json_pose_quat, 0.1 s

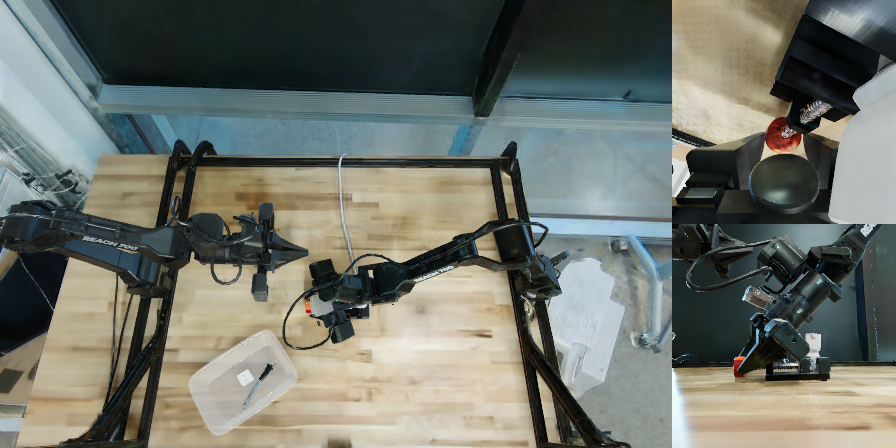R 533 50 29, 69 1 -73, -31 91 -28, 40. Camera 478 305 1039, 0 -42 -91, -100 -1 0
{"arm": {"position": [0.533, 0.050, 0.029], "rotation": [0.361, -0.202, 0.907, -0.077], "gripper": 0.040}}

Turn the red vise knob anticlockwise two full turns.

{"arm": {"position": [0.534, 0.050, 0.029], "rotation": [0.369, -0.085, 0.925, -0.027], "gripper": 0.028}}
